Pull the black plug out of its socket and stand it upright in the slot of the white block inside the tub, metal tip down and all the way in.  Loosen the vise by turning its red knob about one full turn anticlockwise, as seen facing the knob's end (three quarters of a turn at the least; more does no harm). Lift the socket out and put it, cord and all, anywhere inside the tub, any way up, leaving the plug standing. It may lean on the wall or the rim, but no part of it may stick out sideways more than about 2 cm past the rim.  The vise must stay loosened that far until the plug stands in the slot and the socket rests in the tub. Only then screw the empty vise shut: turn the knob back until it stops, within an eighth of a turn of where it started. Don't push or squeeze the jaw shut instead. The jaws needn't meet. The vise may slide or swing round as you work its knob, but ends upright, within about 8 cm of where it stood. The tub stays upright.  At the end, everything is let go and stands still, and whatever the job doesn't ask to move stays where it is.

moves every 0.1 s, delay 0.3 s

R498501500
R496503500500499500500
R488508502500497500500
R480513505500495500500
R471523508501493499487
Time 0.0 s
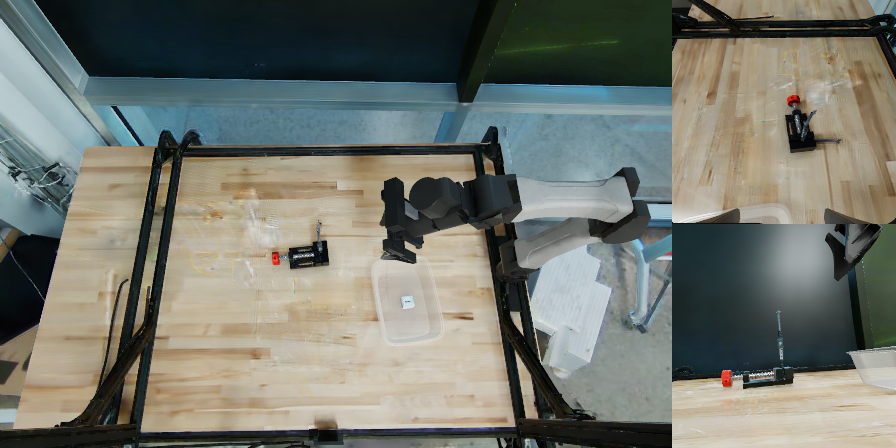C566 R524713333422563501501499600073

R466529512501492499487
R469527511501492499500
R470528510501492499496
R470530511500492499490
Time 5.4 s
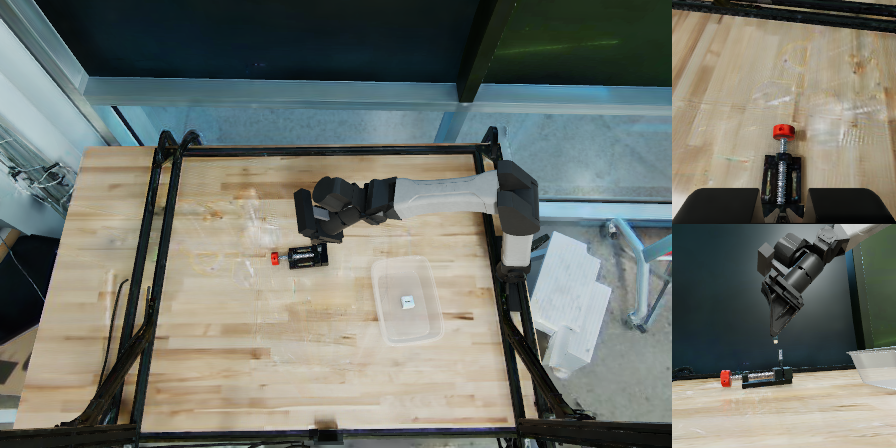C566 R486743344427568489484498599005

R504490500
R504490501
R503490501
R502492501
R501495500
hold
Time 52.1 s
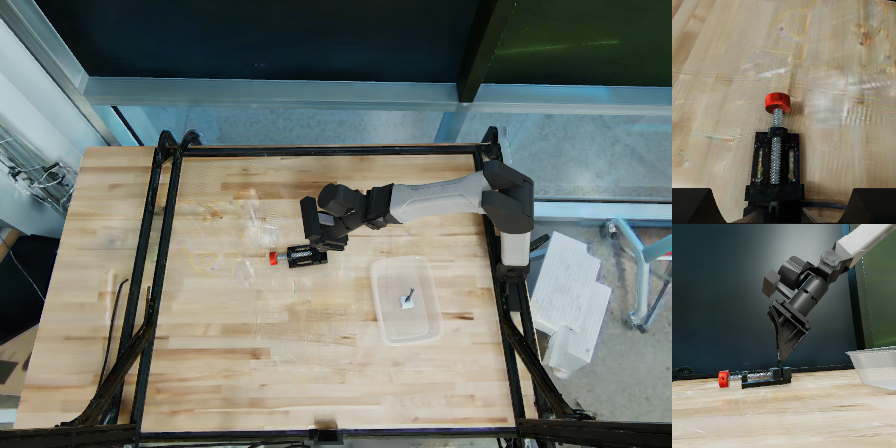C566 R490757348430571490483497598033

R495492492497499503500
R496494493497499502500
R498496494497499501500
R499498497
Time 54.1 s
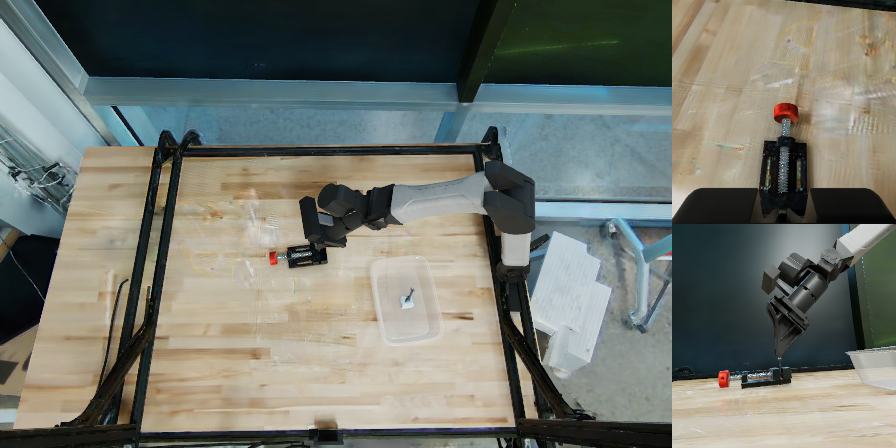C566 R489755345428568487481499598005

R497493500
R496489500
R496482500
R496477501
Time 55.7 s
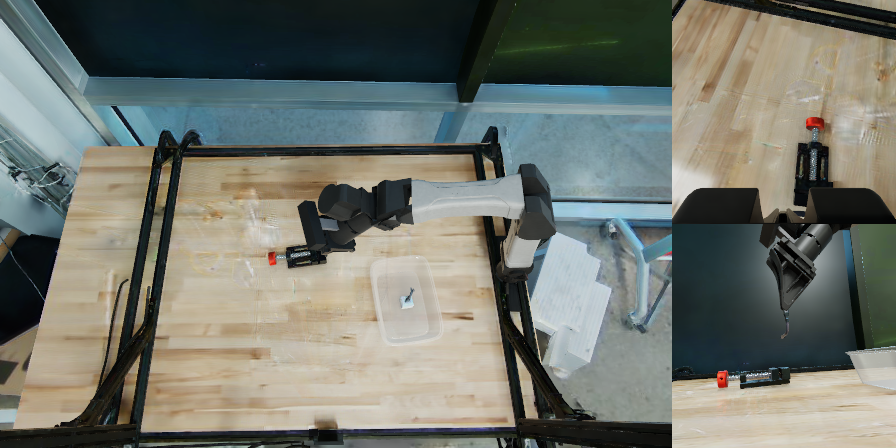C566 R496732332436575485473496596005

R542518484509497484495
R546518479510497483495
R538515485508498486495
R539515484508498486495
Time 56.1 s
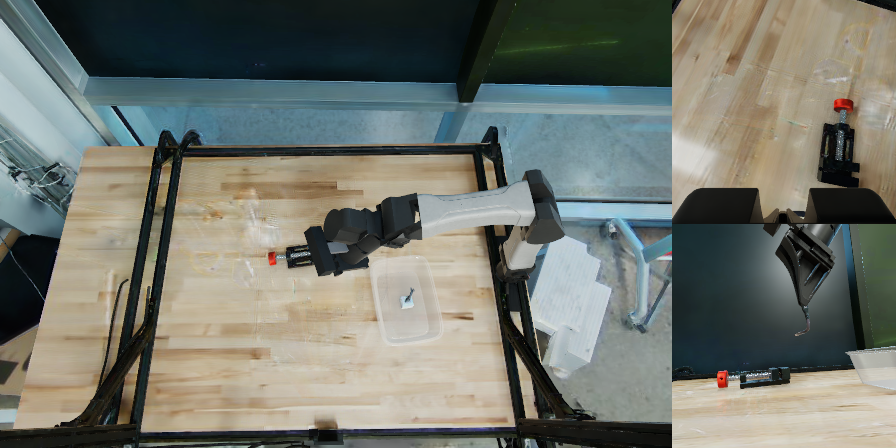C566 R504734324445582486466494594005

R541515485509499485495
R544515482510498484495
R537513486508498486495
R536512485508498487495
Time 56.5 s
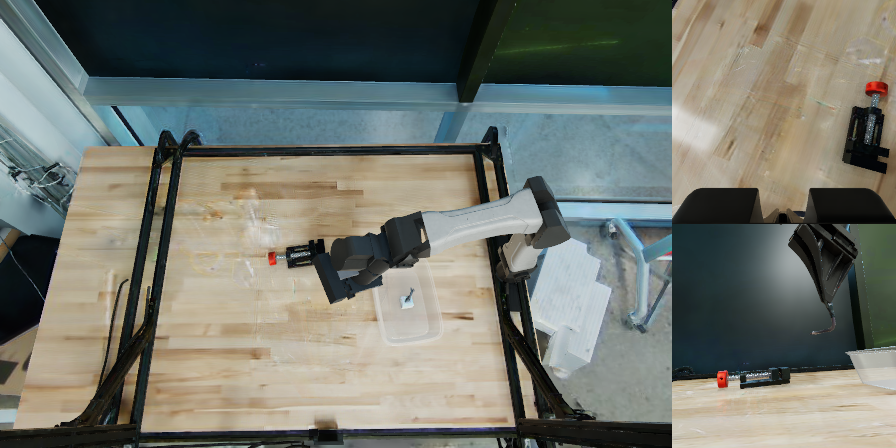C566 R513736316455588487460493591005

R533511488508499488495
R532511489509499488495
R529510488508499489495
R521509494507500491495
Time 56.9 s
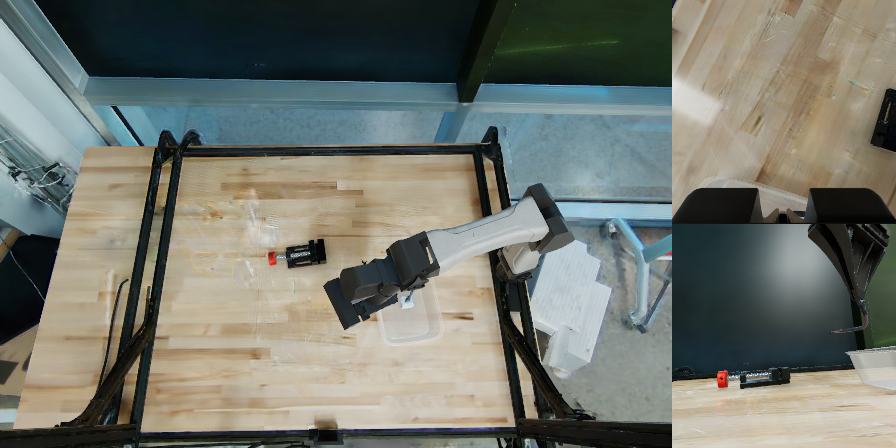C566 R523737308465593490454493589005

R516510497507501492495
R514512499507501492495
R514513499507500492495
R514513498506500493495
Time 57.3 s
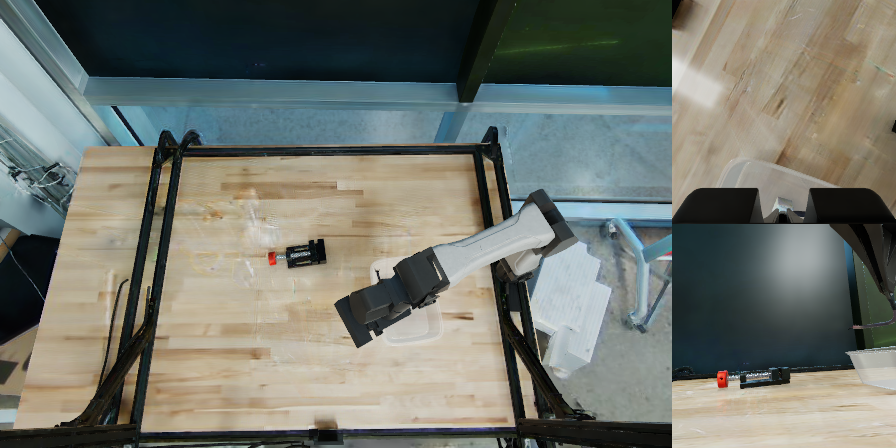C566 R530737303471595492451493587005

R512511498506500493495
R511511499506500494495
R509511501506500494495
R509511501506500494495
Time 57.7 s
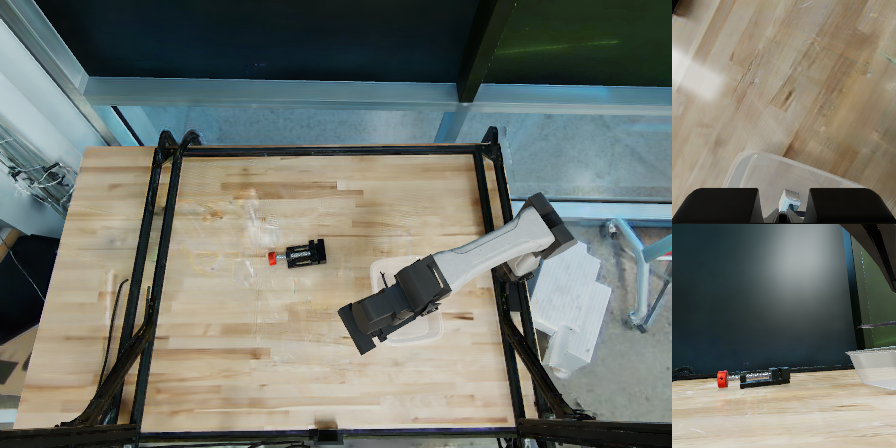C566 R533737301475597494450493586005

R508511502506500495495
R506510502505500495495
R505510504505501496495
R504510505505501496495
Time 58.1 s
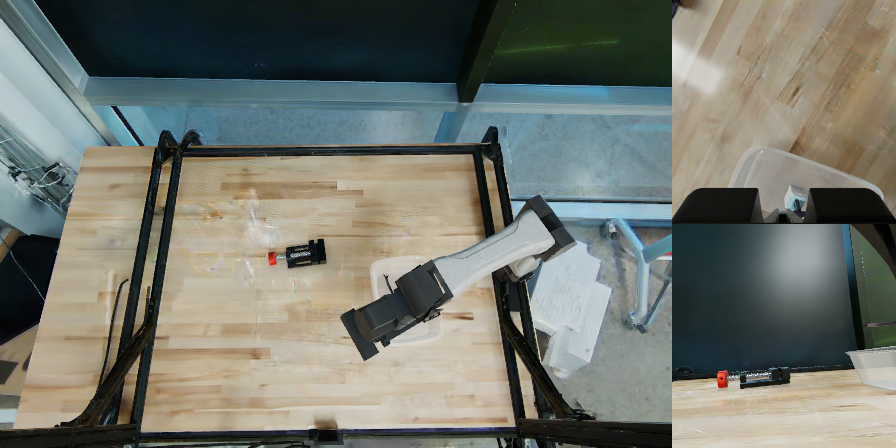C566 R534737299477597495449493586005

R504510505504501496495
R503510505504501497495
R503509504504500497495
R503507503503500498495
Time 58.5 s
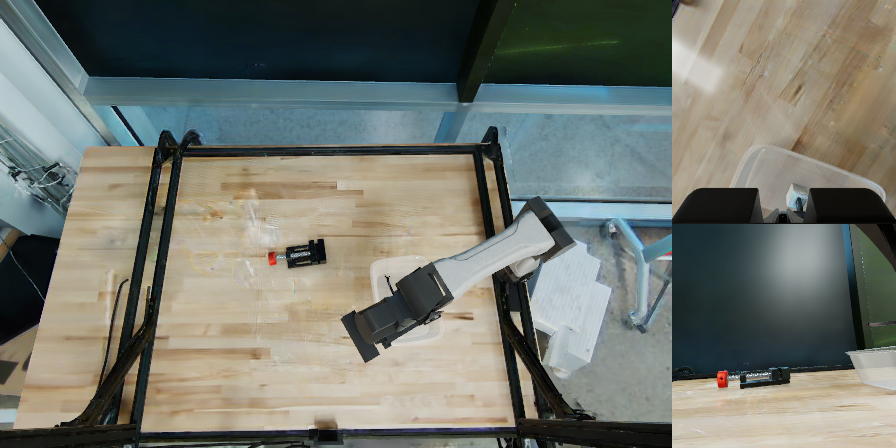C566 R535738299478597496449492586005

R503505502
R503503501
R502503501
R502503501
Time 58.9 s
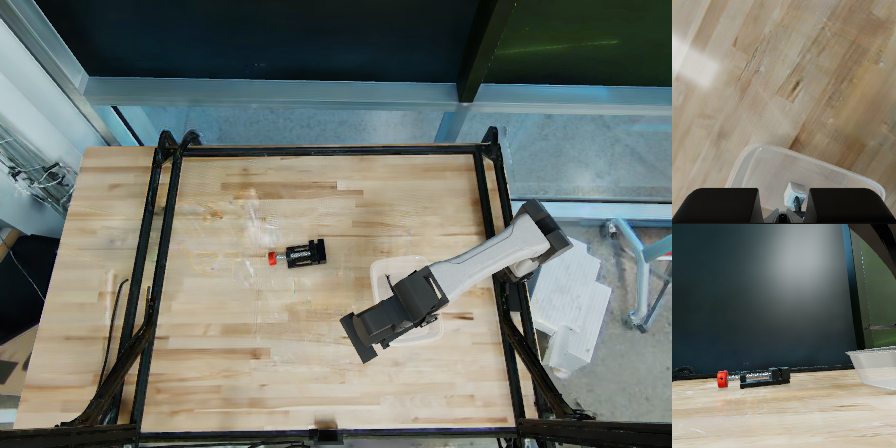C566 R535739300480598498449491586005

R502502501
hold
hold
hold
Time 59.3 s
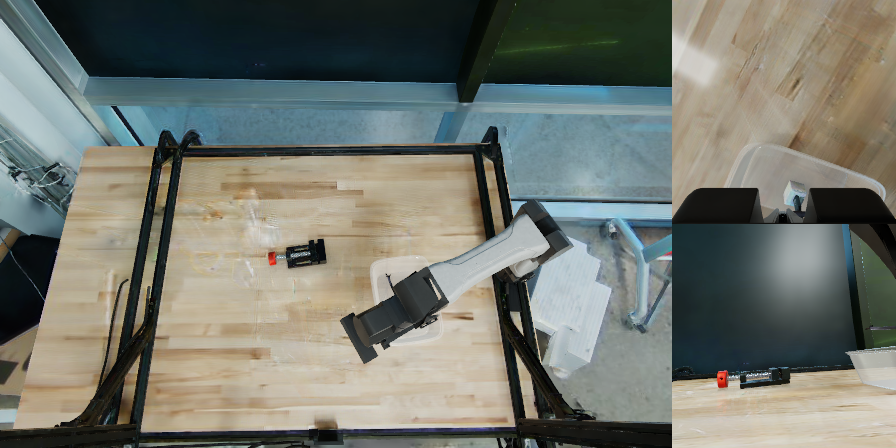C566 R535740300481598499449491586005

hold
R499501499
R498502499
R497508498499500501495
R495514497499500502495
R494525496498500503495
R492529495498500504495
R490523494498500504495
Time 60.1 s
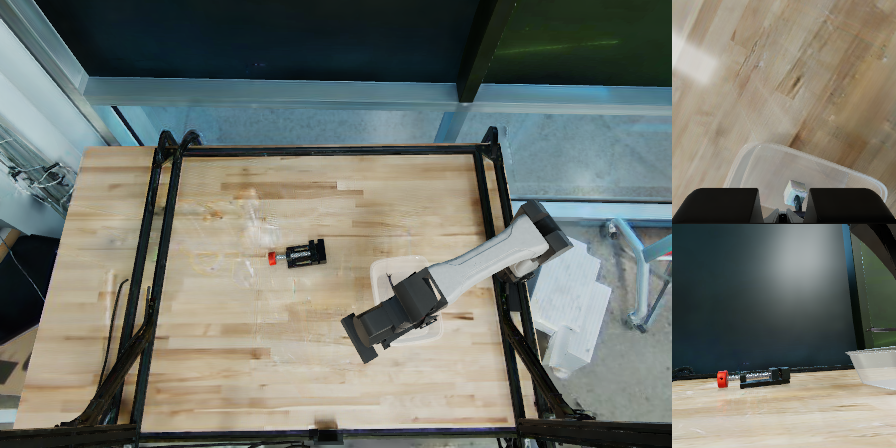C566 R536742301482598500449491585005

R489519494497500504495
R489516494497500505495
R493517496498500503495
R494514496498500503495
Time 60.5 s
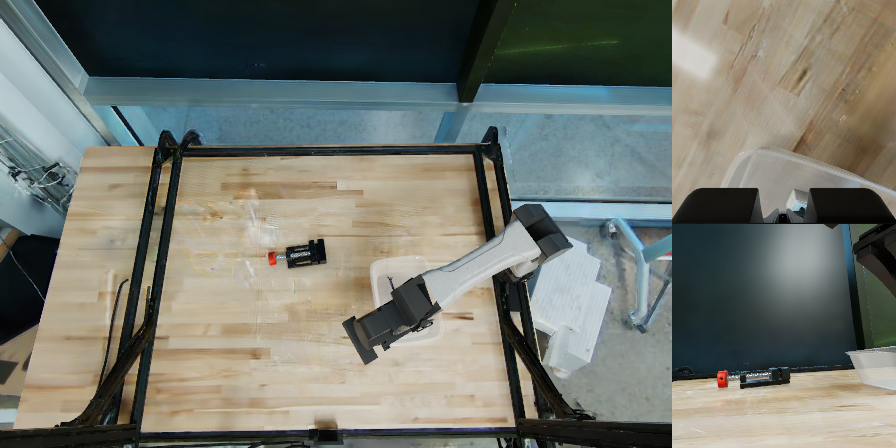C566 R536750301482598500449491585005

R493511496498500503495
R494510496498500503495
R495509497
R495509497499500501495
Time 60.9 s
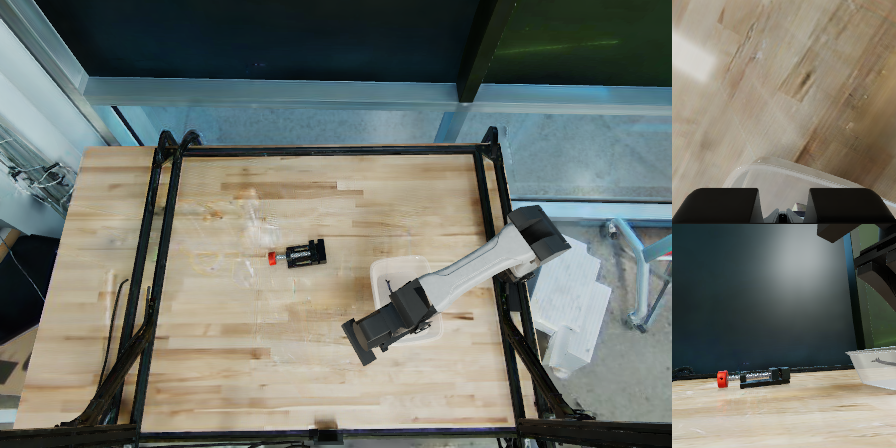C566 R537755301482598500449491585005

R495509497
R496508497
R496506497
R497503498
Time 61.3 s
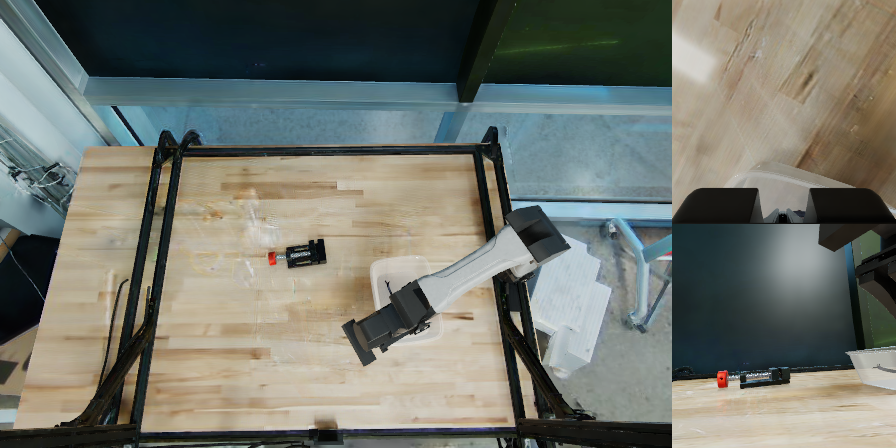C566 R537758301482598500449491585005

R496501497
R495500497
R495500497
R496500497
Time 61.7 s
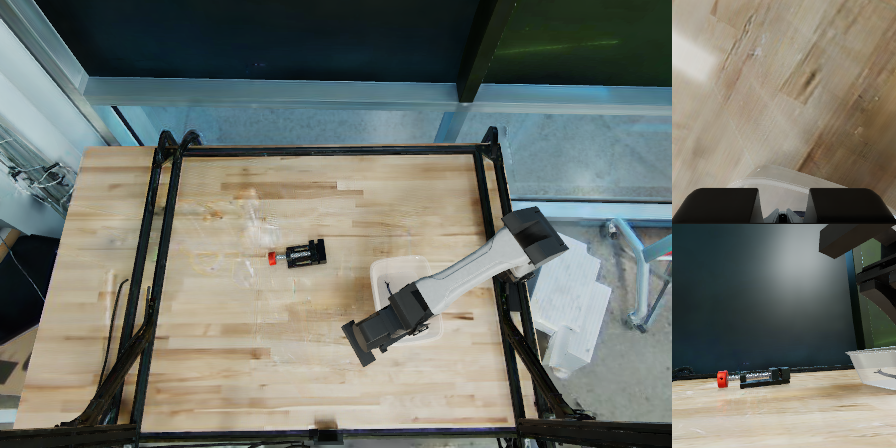C566 R537759301482598500449491585005

R496500497
R497500498
hold
hold
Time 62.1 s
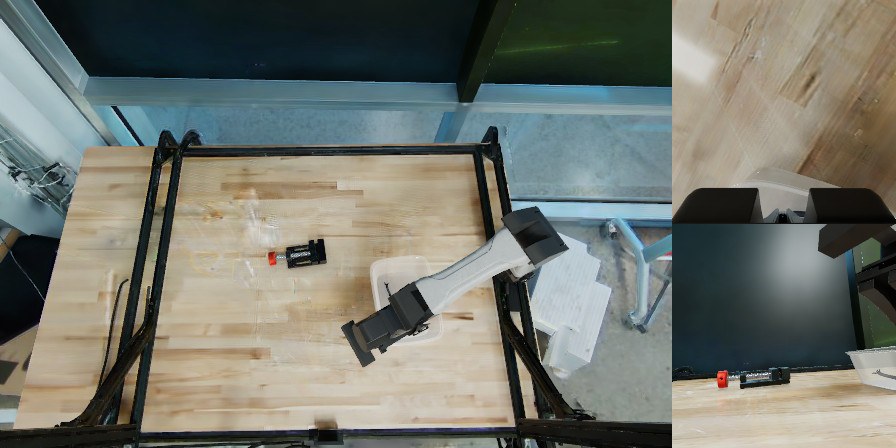C566 R536759300481598499449491585005

hold
hold
R500500500500500500521
R500500500500500500521
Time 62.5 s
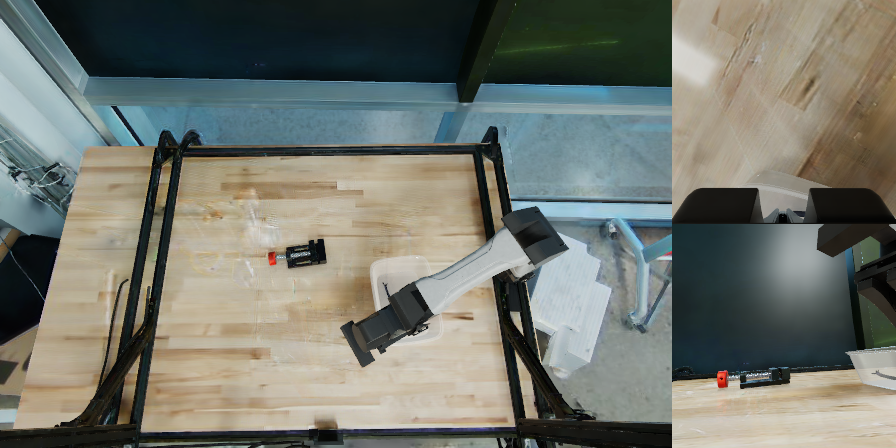C566 R536759300480598499449491586005

R500500500500500500519
hold
hold
hold
R500499500
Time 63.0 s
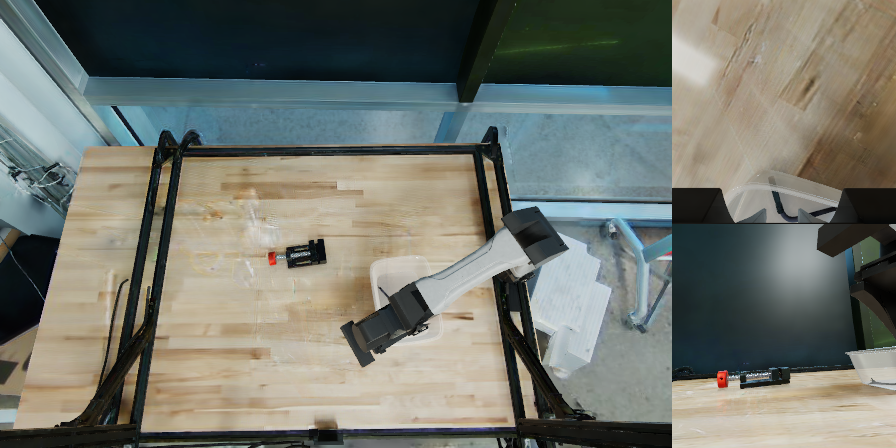C566 R536759300480598499449491586027

hold
R501495500
R502492501501500499500
R502482502500499498500
R502472502
R492465504497499500500
R486463506495499502500
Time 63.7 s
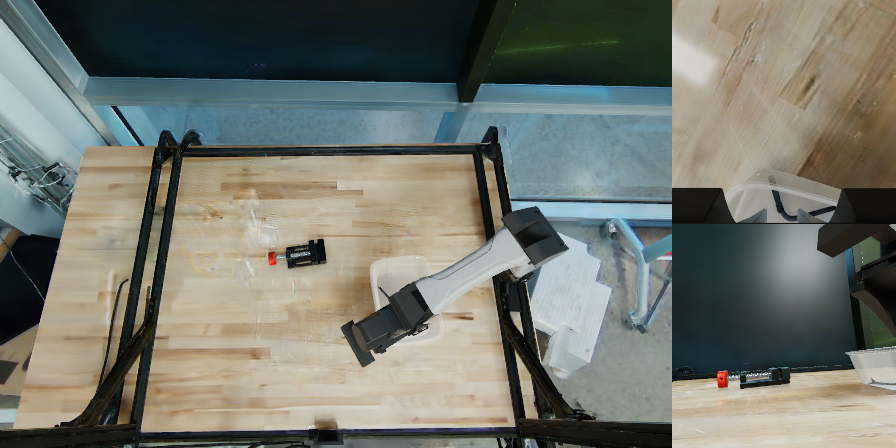C566 R536759301481598499449491585026

R475470513492501504504
R468478520490502505500
R469486520490502505500
R467492520490502505505
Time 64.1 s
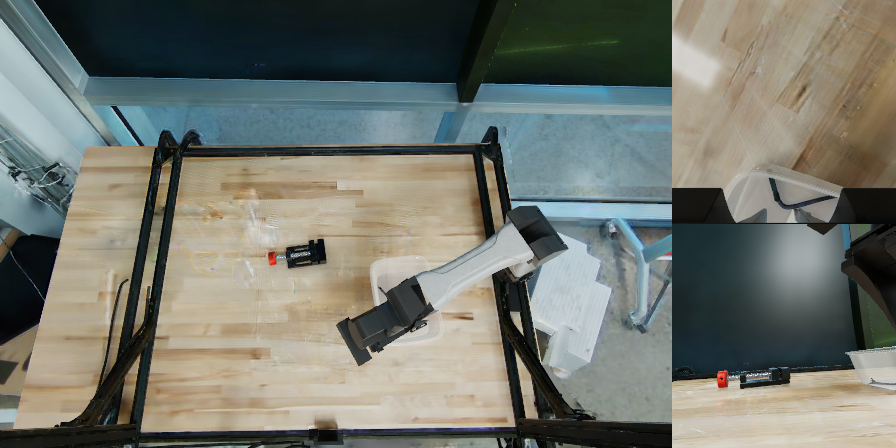C566 R531750301479598496450493586027

R464496518489501505505
R460499519488502506500
R457499522488503507500
R457497522488503507500
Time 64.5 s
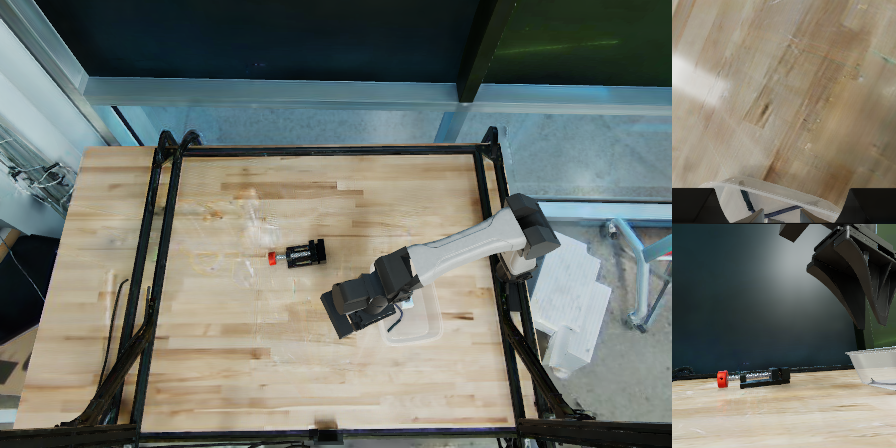C566 R522748308475596488456499590034

R457496521488502507500
R457496521487502508508
R458497522487503507508
R459498522488503507505
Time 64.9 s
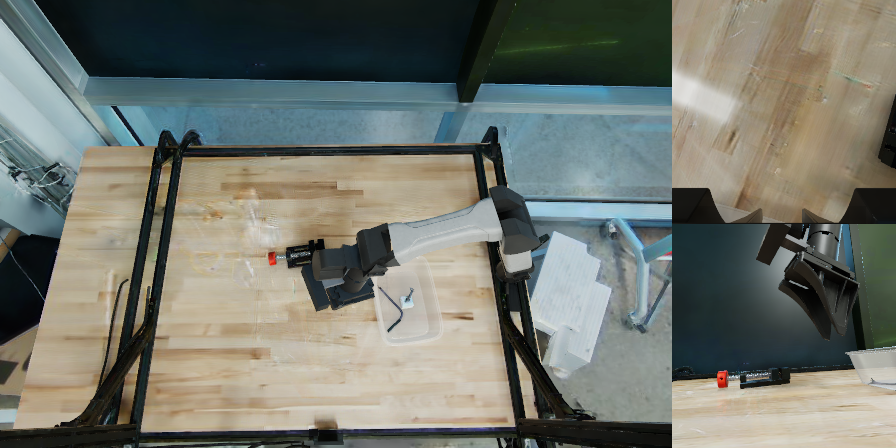C566 R509749317470593480462507592034

R459498522488503507500
R460498522488504507500
R461497521488504506500
R461497522487504506507
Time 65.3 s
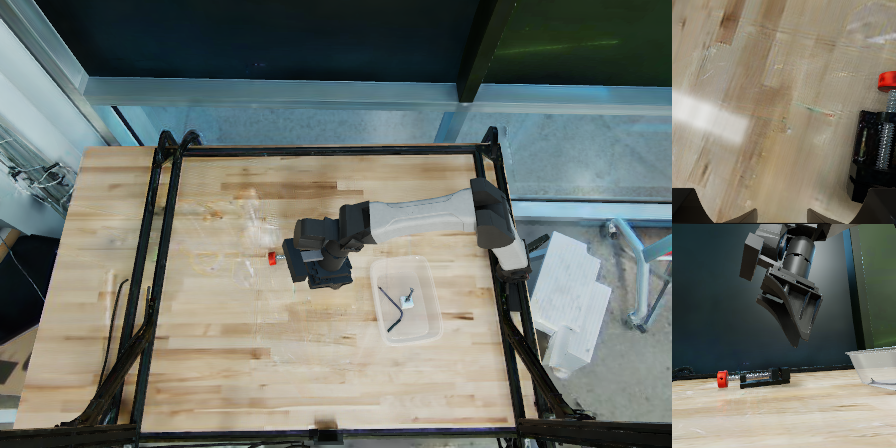C566 R497751324464589472468516593043

R461497522487504506507
R465498522487505505505
R466498520487505505500
R466498518487506506500
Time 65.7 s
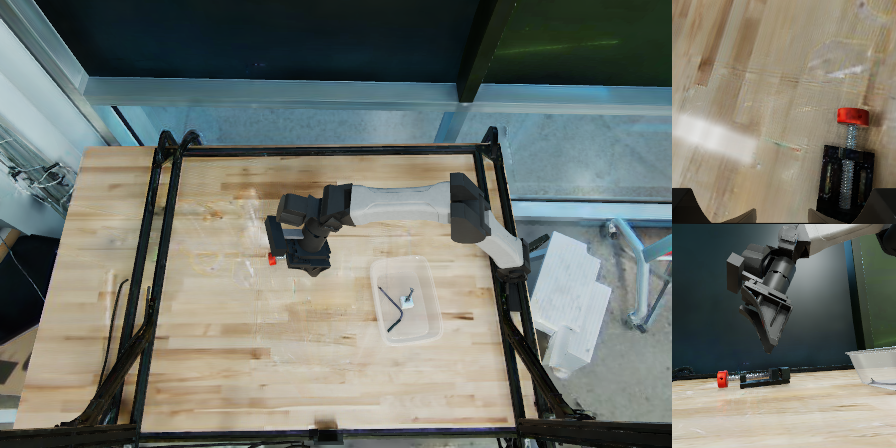C566 R483752332456583465472524593050

R465497516487506508500
R476497510489504505500
R473500508487505508500
R470502507485506510500
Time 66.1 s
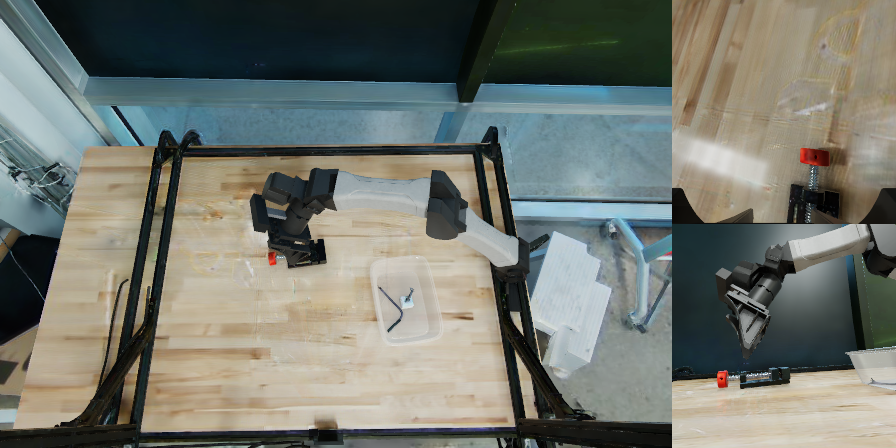C566 R471753339448575460476532592050

R473503505486506510500
R479511504485506507500
R486516501484505504500
R490519498484504502500
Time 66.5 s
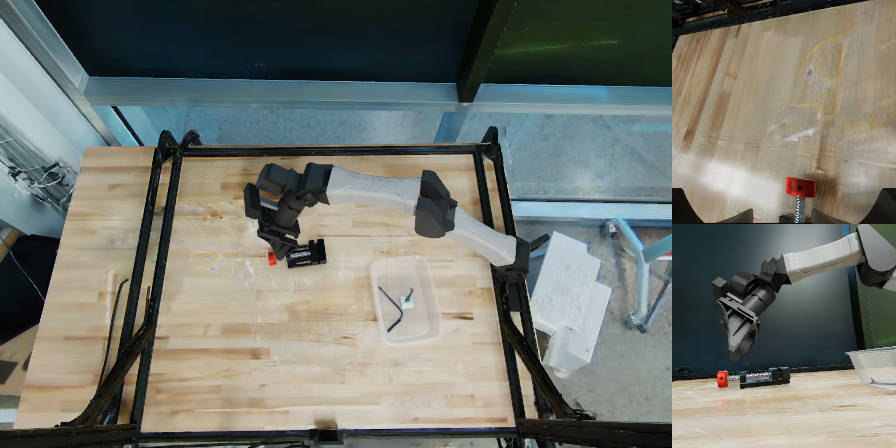C566 R462754341439566455479541589050

R493515499487503502500
R495512499488502501492
R497508499488502500492
R497506500488502500500
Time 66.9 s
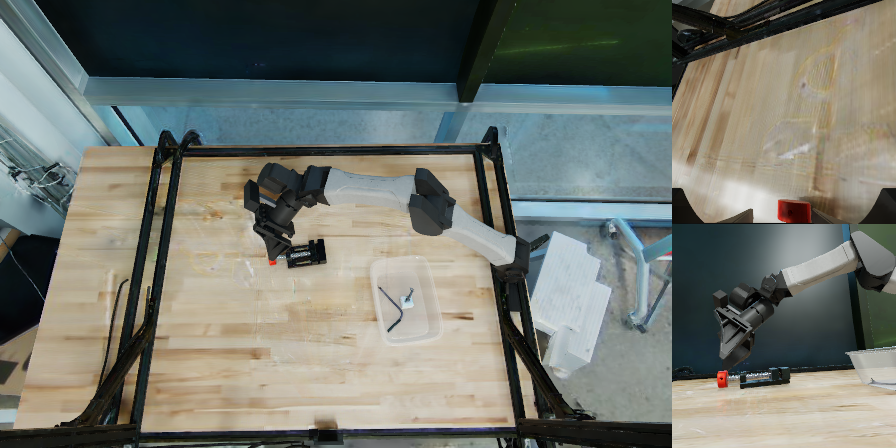C566 R460759341436559450482552584050

R500507500489501499500
R501509500491501499500
R502510500492500498500
R503510499494500498500
